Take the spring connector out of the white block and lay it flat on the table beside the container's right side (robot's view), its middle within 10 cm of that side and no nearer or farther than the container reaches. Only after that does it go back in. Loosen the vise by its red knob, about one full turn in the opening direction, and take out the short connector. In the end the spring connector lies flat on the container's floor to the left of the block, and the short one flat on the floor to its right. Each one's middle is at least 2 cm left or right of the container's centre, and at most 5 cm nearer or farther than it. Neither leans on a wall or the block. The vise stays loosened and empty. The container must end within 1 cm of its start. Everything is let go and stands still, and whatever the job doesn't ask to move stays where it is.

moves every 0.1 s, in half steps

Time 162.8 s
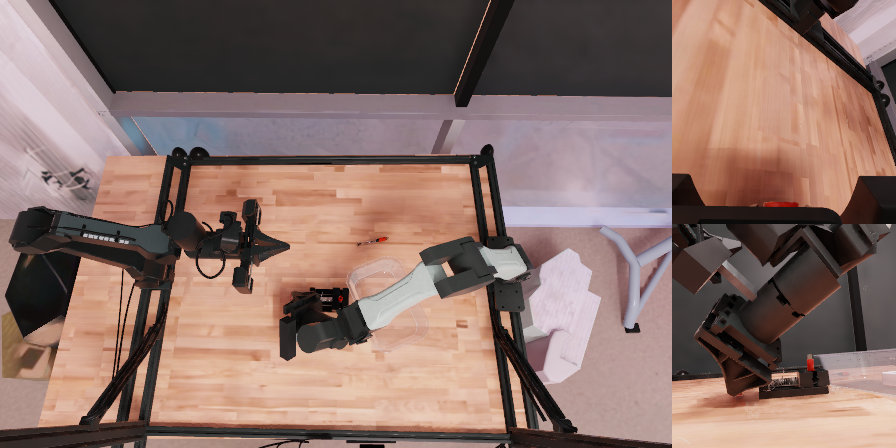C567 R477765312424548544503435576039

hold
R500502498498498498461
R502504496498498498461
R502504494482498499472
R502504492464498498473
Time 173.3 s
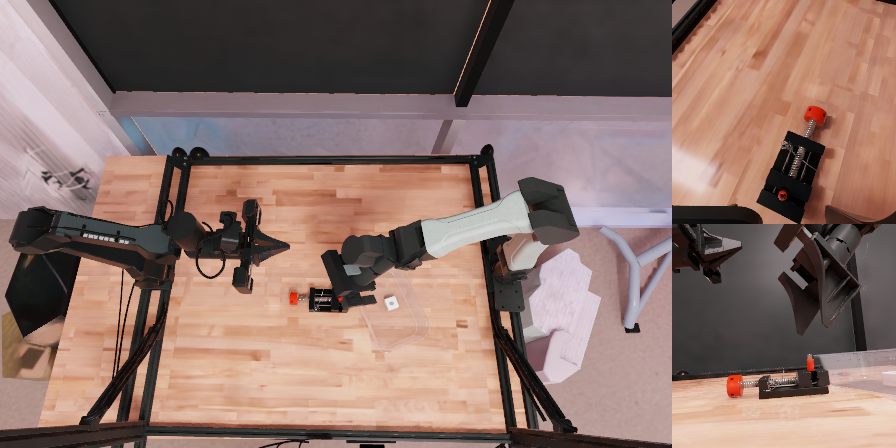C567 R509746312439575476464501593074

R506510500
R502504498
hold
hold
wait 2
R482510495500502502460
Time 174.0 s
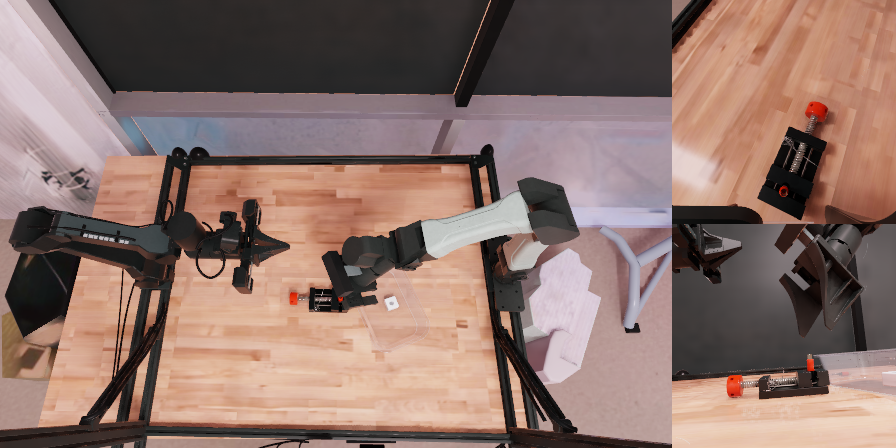C567 R509747312439576476464501593067

R468520491500502504460
R464534490500502502468
R462544490498502502490
R462540494498502504508
R462530496498502508500
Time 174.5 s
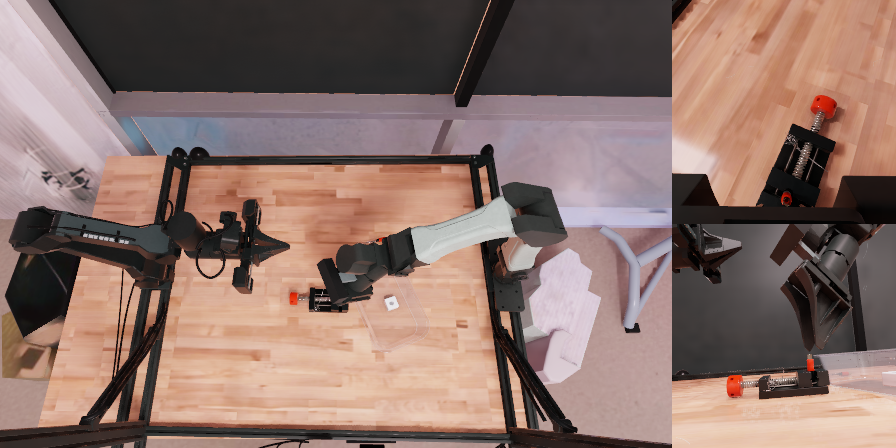C567 R508754311442578476463501593029

R468528497498502510500
R474534497498502508500
R484536499
R488532499
R488522499
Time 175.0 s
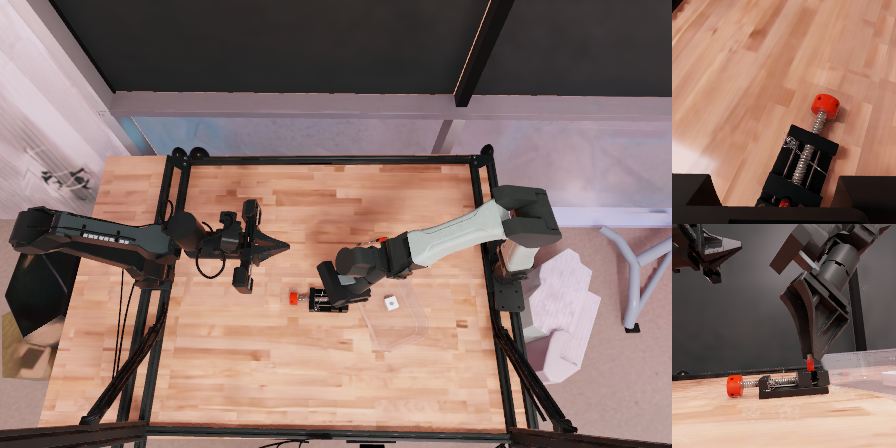C567 R507758311441577476463501593028

R484514499
R482510499
R484510499
R486512499
R486512499
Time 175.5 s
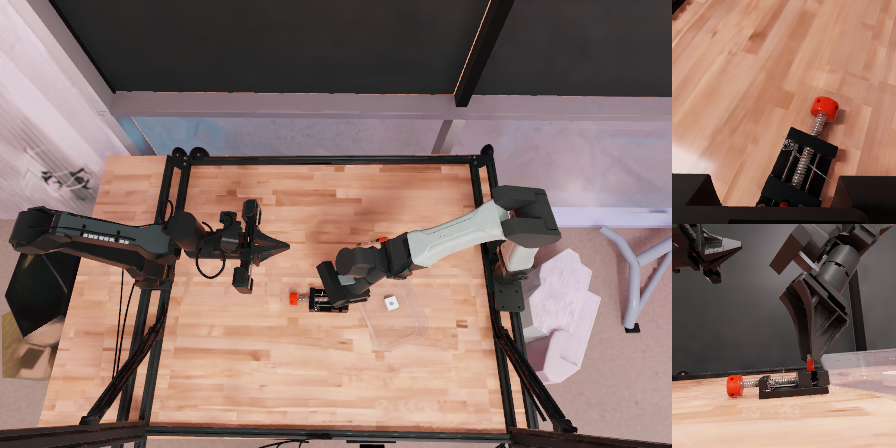C567 R506758311439576476463501593028

R488512501
R492508500
R496502500
hold
hold
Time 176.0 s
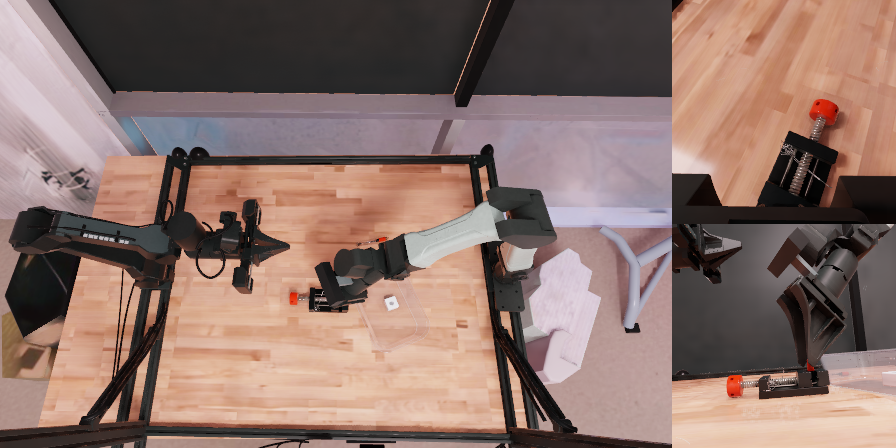C567 R505760311439575476464500593028

hold
hold
hold
R502500500500500496472
R504498502500500496472
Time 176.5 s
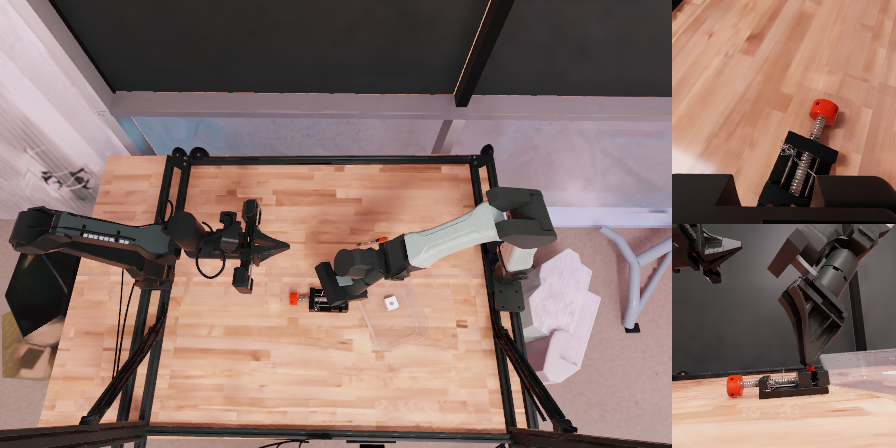C567 R505760311439575476464501593011

R502486500500500496486
R502472500500500496493
R502460500500500496493
R502450500500500496493
R502442500
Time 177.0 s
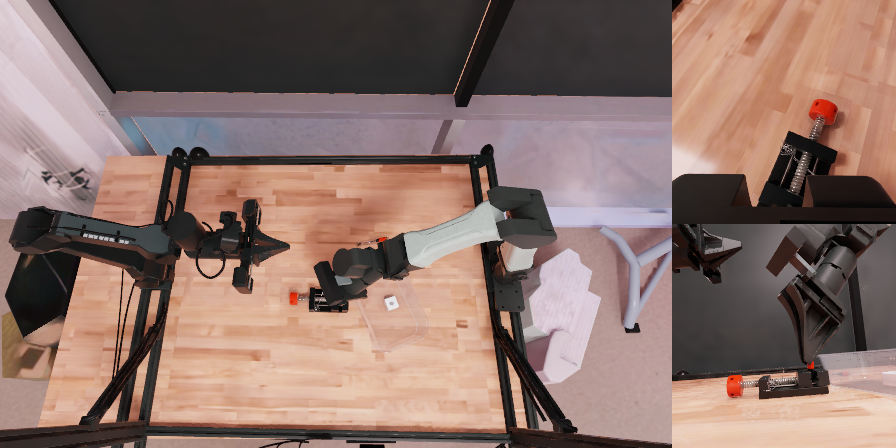C567 R505759311440576476465501594008

R502436500
R506422502
R510408506
R527398515504502498493
R543398522506504492493
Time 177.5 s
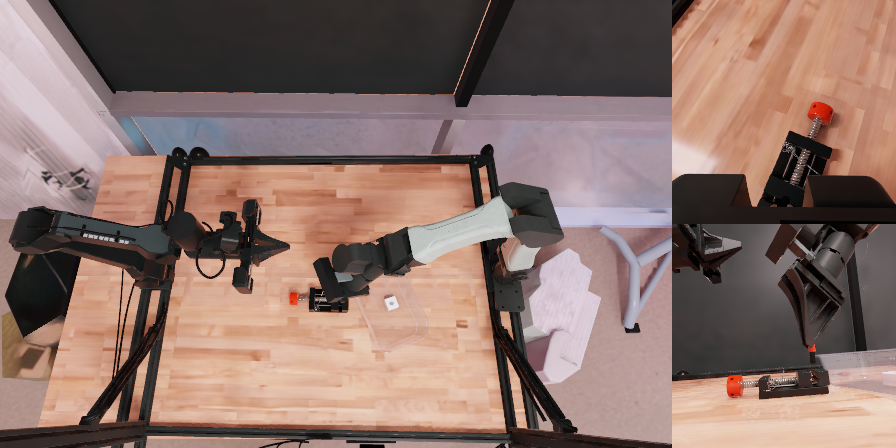C567 R507751311442578477465502594008

R580426535513508471493
R612458545518512451493
R626480547523516431493
R628484546524518419493
R604480539524518419493
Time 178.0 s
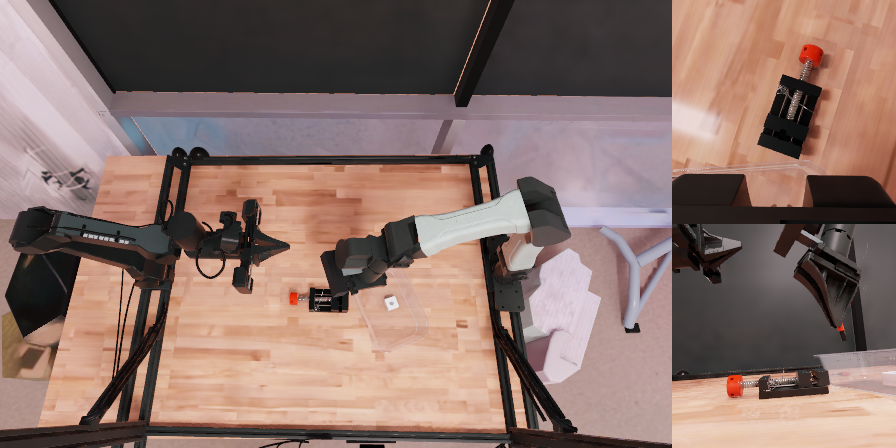C567 R521744317466594489472501596008

R590488534522518419493
R585504530521516425493
R581510526517514433493
R557528518512508455493
R526544509505504476493
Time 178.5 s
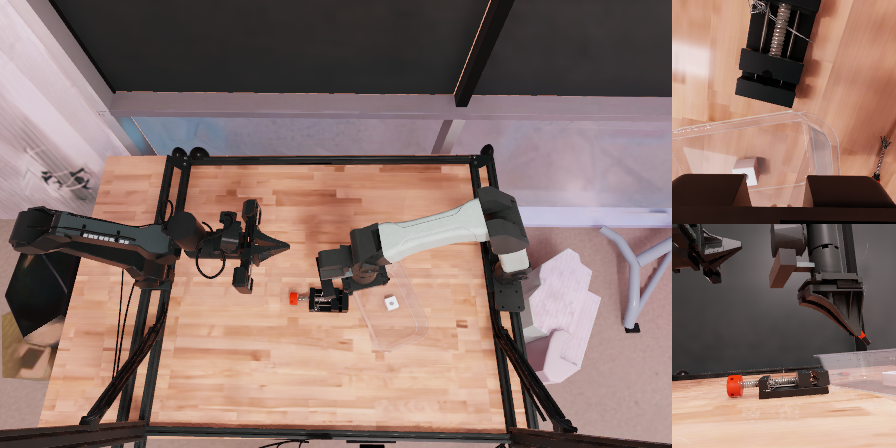C567 R531749321504600501480500598008

R506556504502502492493
R500568500
R498568500
R492562500
R490538500
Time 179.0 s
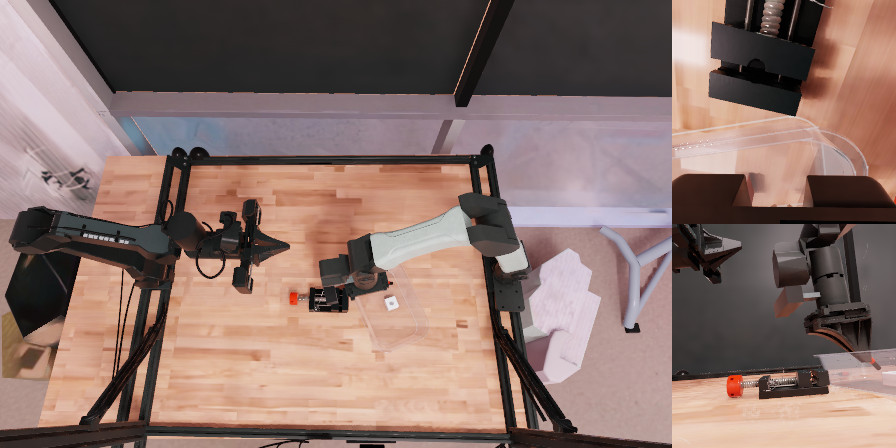C567 R534761321509600502480500598008

R490520500498500504493
R490508500
R492504502
R496502500
R496502500
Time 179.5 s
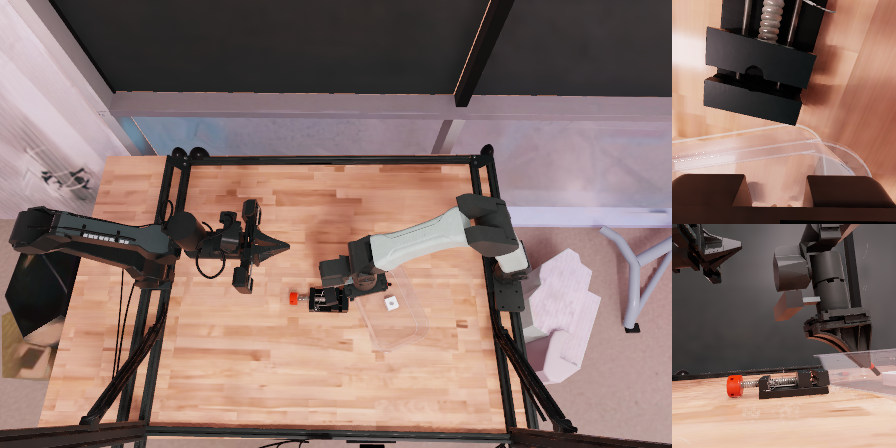C567 R533763321507600502480500598008

hold
hold
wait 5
R498504500
R498510500
R500508500498500500514
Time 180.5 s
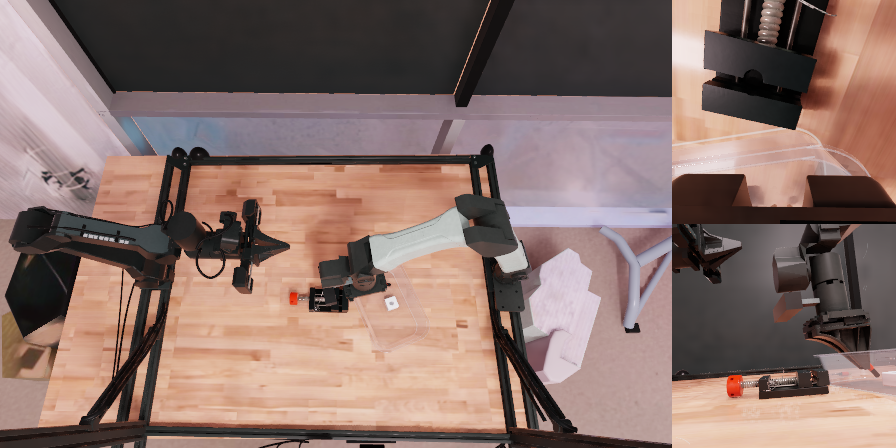C567 R532763321507600502480500598008

R504504500500500498513
R510484502500500496513
R514468501
R512430501
R508392500
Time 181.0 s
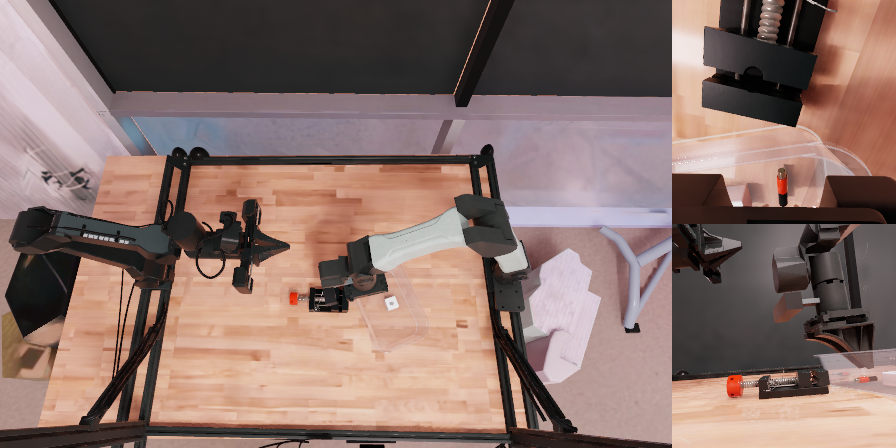C567 R533761321509600502480500598021

R494380510496496508500
R491386520495496516500
R507414558493494524526
R512436590491492532526
R525458615492492536515
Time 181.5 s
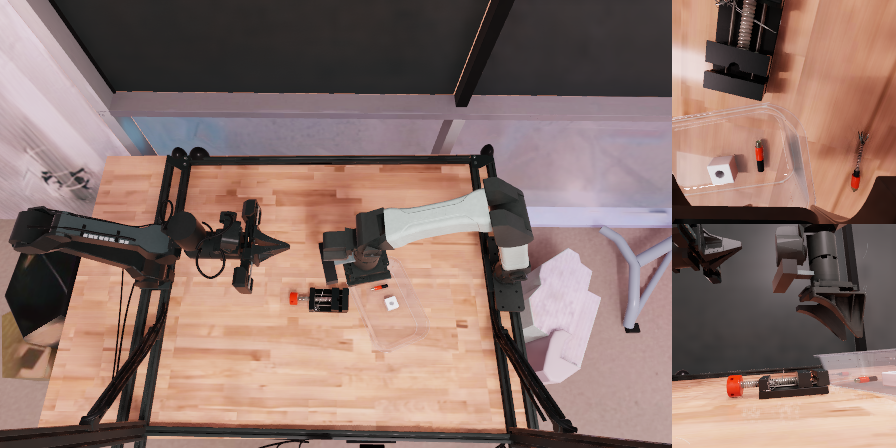C567 R532748331498600500481500598049

R525474621492490538500
R517490605492488536500
R506496588493486534500
R501508564495486526500
R500516550497488518500
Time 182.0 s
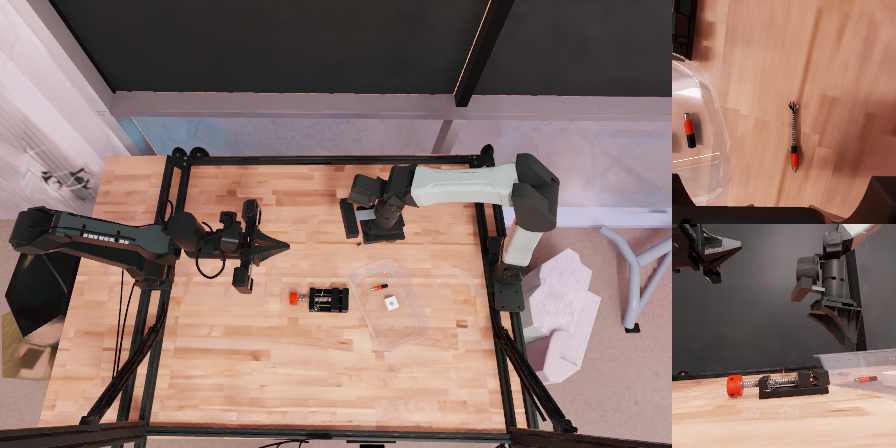C567 R539751352485599496482501598046

R499510528499490512500
R501502512500494508500
R500496500500494506500
R502496496498496504500
R502494494
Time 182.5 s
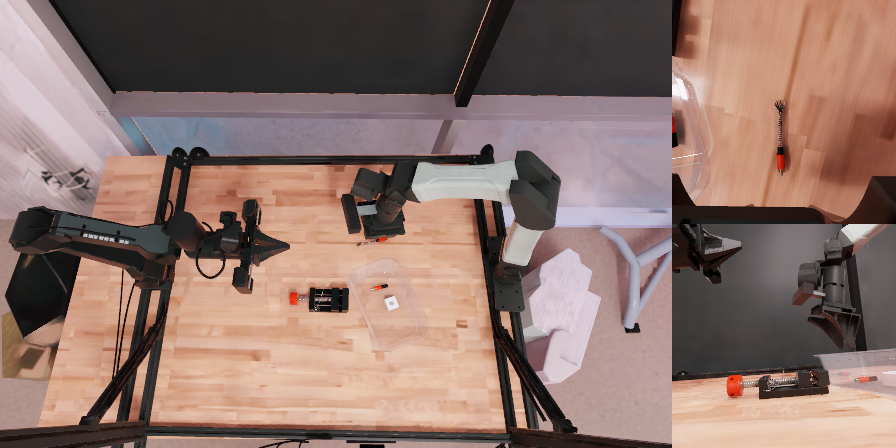C567 R539753356483599496480500598046

R502494494
R502494494
R502494494
R504494494
R502492496
R500490498
R498488500
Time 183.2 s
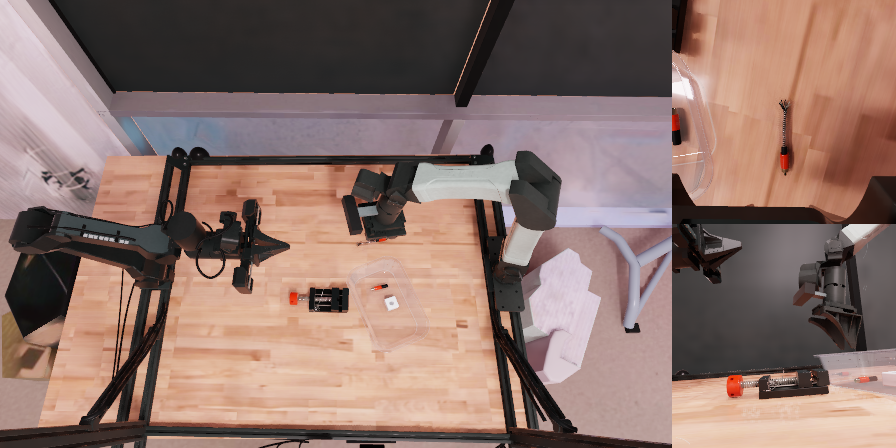C567 R539753355483598495479502598046

R498490500
R500496500
hold
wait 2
R488510503504500496484
R474520503508498494484
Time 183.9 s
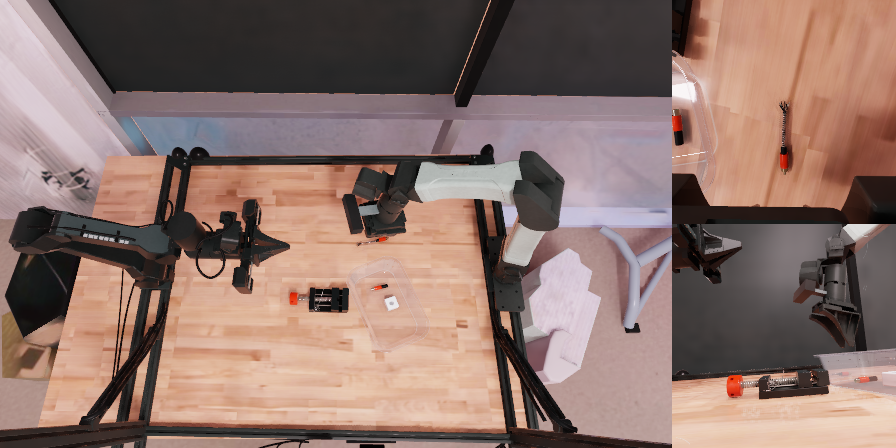C567 R539752355482598495479501598030

R470540501508498490494
R466560501505498486507
R470566503506500490500
R474562507506502494500
R478554511506502500500
